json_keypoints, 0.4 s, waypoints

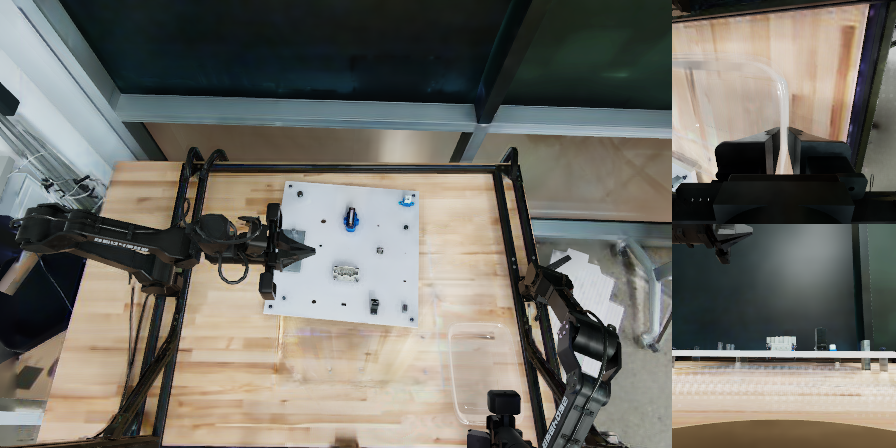R 150 302 50, 0 -41 -91, -1 91 -41, 5. Camera 483 297 1044, 1 -42 -91, -100 -2 0
{"arm": {"points": [149.3, 352.0, 158.9, 149.8, 290.9, 54.8, 149.6, 314.0, 44.3]}}

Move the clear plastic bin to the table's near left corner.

{"arm": {"points": [149.4, 352.6, 158.4, 150.1, 295.7, 52.3, 150.0, 314.0, 44.4]}}
